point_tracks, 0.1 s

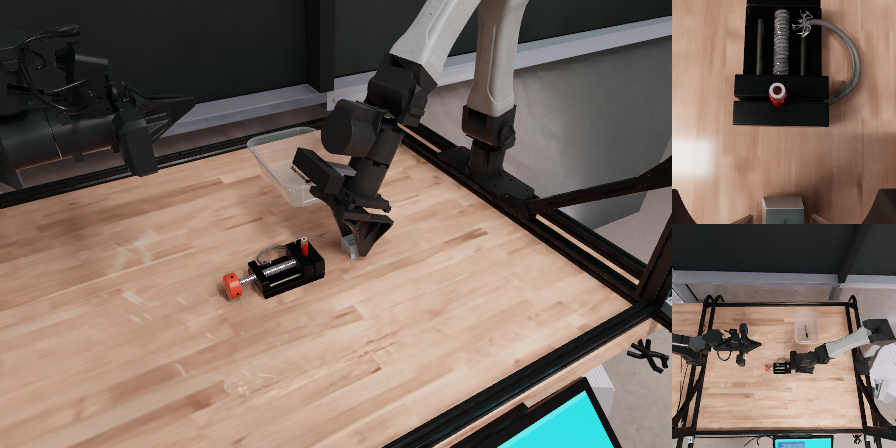R 34 29 851, -37 86 35, -52 -51 69, 45. Camera 541, 1 -81 -59
0: (387.5, 175.1, 0.809)
1: (368.4, 252.9, 0.829)
2: (346.3, 231.4, 0.874)

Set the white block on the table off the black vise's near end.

0: (389.2, 165.3, 0.798)
1: (369.7, 244.6, 0.818)
2: (347.0, 222.7, 0.863)
